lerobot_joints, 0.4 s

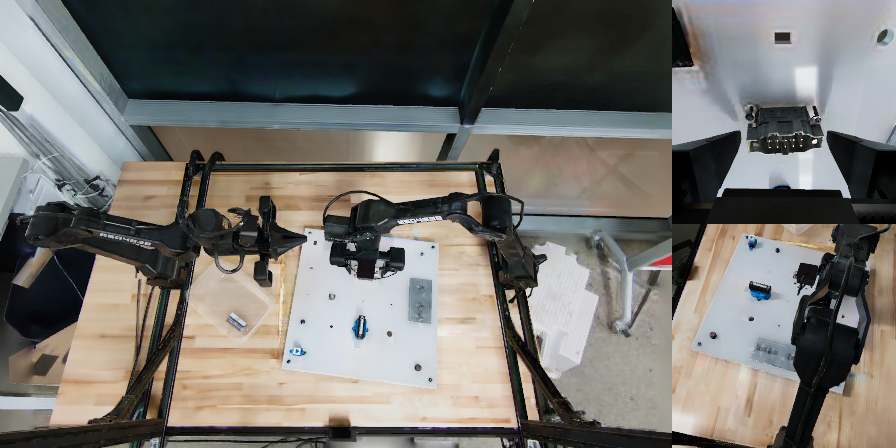R joints -8 122 92 -63 -16 -92, 393 -9 57, -2 27 -96, -99 11 5, 79. Camera 469 302 1031, 1 -42 -91, -100 -1 0
{"j1.pos": -7.8, "j2.pos": 122.2, "j3.pos": 92.3, "j4.pos": -63.1, "j5.pos": -15.5, "j6.pos": -91.6, "grip.pos": 99}

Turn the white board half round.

{"j1.pos": -8.3, "j2.pos": 120.9, "j3.pos": 94.9, "j4.pos": -66.7, "j5.pos": -15.4, "j6.pos": -92.2, "grip.pos": 100}
